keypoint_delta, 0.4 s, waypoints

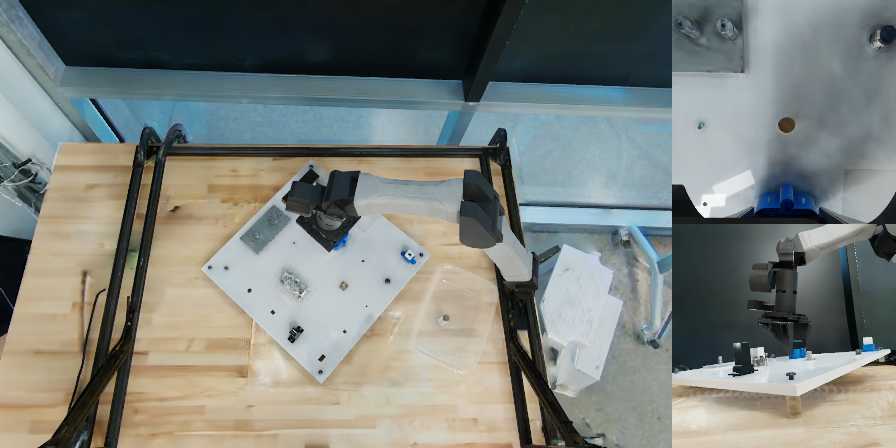R 29 996 395, -11 97 21, 65 -8 75, 53. Camera 1067, 2 92 40, 100 -2 0

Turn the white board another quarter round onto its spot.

R515504508522498513455505462
